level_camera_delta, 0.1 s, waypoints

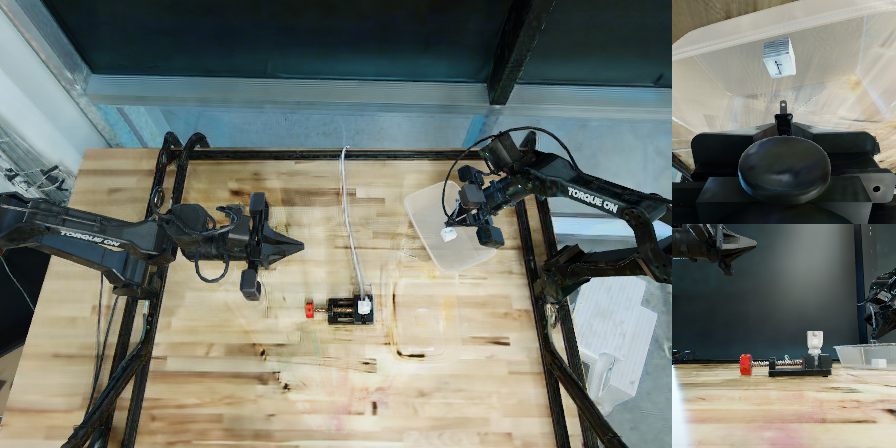R 251 910 440, -62 78 -10, 14 -1 -99, 12. Camera 999, -1 90 43, 100 2 0

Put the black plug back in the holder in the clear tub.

R505514504500499500488
